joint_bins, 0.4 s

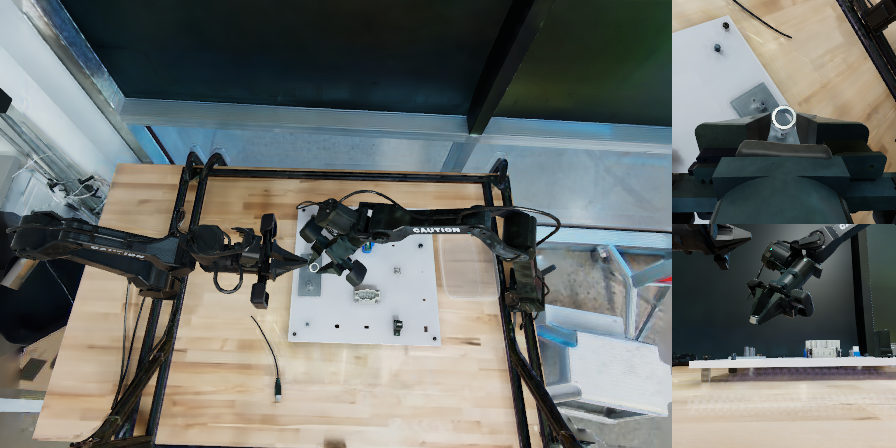R joints -13 116 88 -24 -21 115, 524 -52 120, 62 24 -75, 71 -57 41, 24. Camera 476 244 1018, 0 -42 -91, -100 -2 1

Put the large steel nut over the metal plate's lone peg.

135 130 122 141 133 191 0
